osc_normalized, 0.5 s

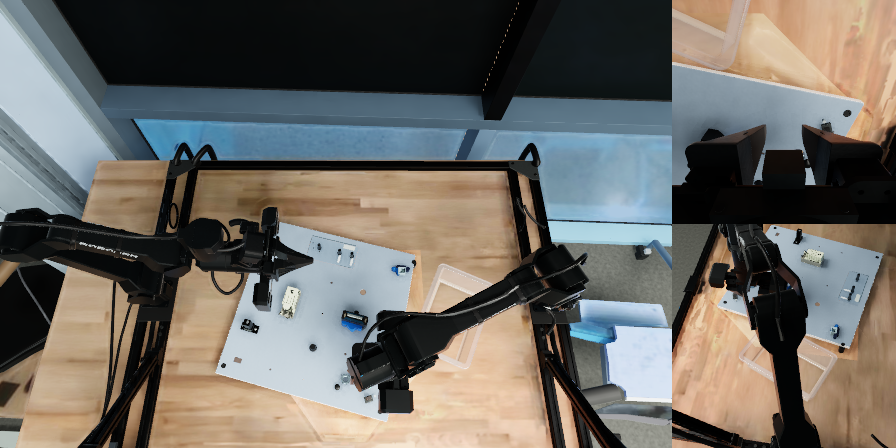R 377 170 88, 12 1 -99, -1 100 1, 35. Camera 470 309 1046, 2 -43 -90, -100 -2 -1

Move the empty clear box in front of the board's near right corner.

[-0.390, -0.100, 0.001, -0.005, 0.094, -0.326, 0.10]
